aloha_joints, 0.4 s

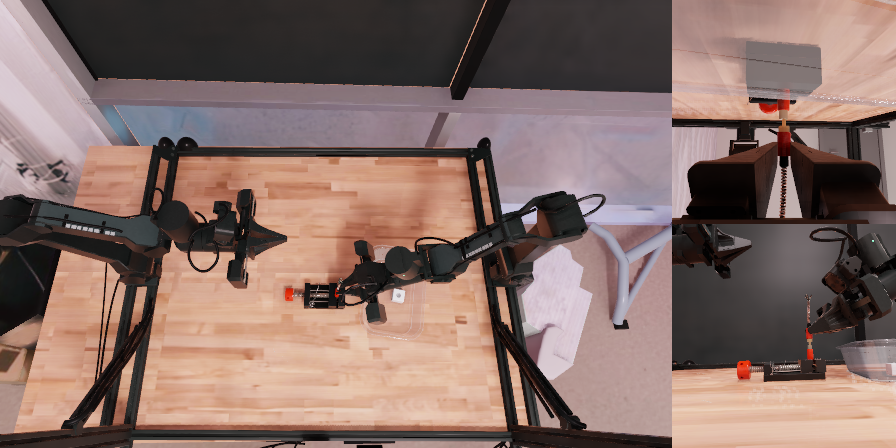R joints 7 96 31 37 -1 0, 414 55 85, 87 12 -47, -14 99 0, 10. Camera 472 308 1046, -4 -40 -92, -100 1 5
[0.128, 1.676, 0.541, 0.649, -0.014, -0.001, 0.12]

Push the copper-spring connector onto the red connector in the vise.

[0.125, 1.718, 0.527, 0.706, -0.020, -0.006, 0.00]
